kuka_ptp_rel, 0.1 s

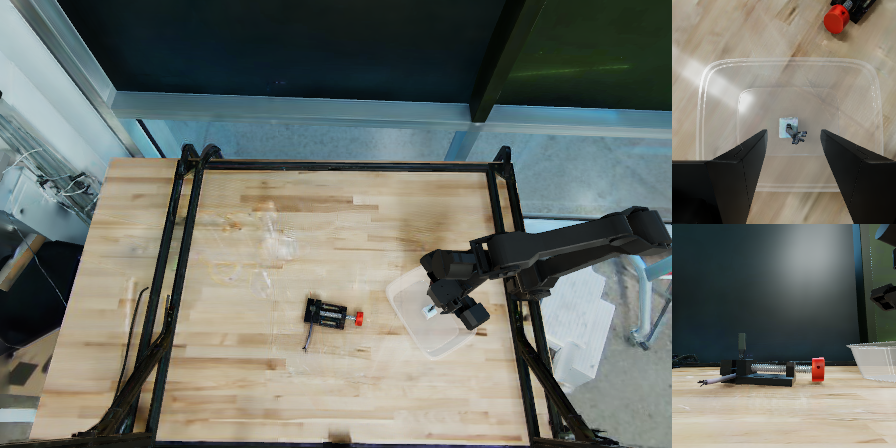R joints 7 65 41 -46 -9 -23, 237 56 93, 33 20 -92, 52 -85 0, 49. Camera 475 302 1038, 0 -42 -91, -100 -2 0

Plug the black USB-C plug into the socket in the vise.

PTP_REL {A1 0.12, A2 0.43, A3 -1.36, A4 1.79, A5 0.04, A6 0.08}
GRIP(48.2)
